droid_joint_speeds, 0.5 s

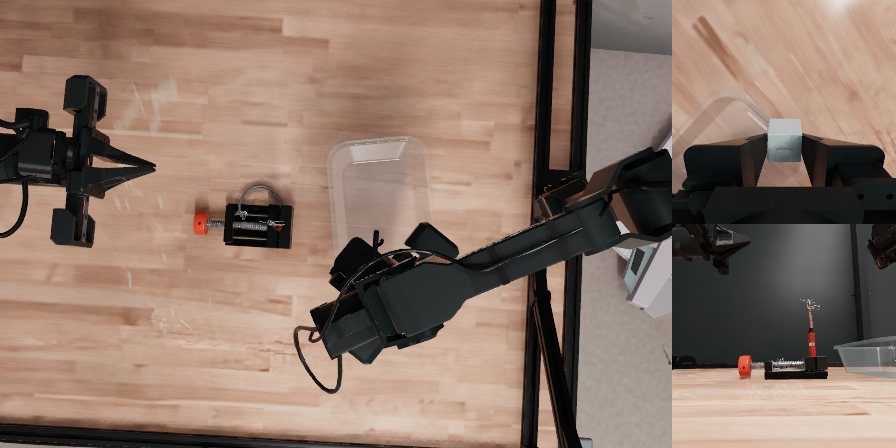R joints 28 92 70 -67 1 64, 249 133 107, 2 -1 -100, 58 82 0, 29. Camera 321 118 1054, 1 -7 -100, -100 -7 0

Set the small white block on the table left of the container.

[0.15, 0.08, 0.05, 0.05, -0.01, -0.58, 1.00]
